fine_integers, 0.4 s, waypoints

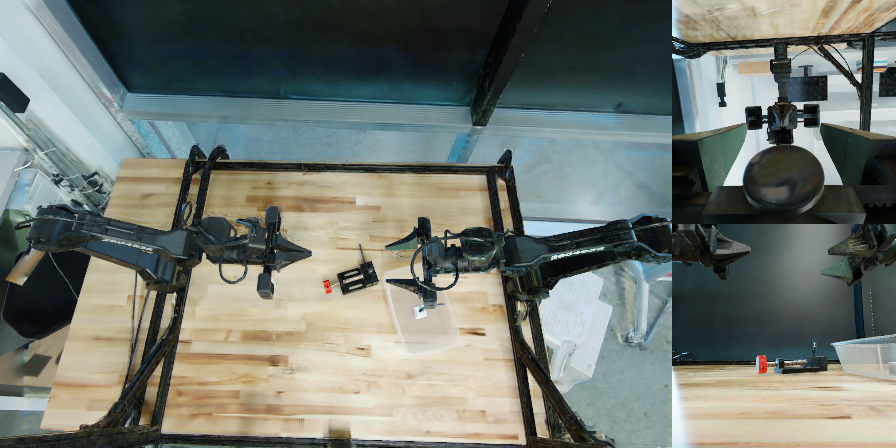R 362 10 228, 97 0 -22, 1 100 5, 73. Camera 465 287 1027, 2 -42 -91, -100 -3 -1
36171,1039,22781,450,17968,421,7260

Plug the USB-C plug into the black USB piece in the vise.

33328,4798,18367,-901,21564,587,4985
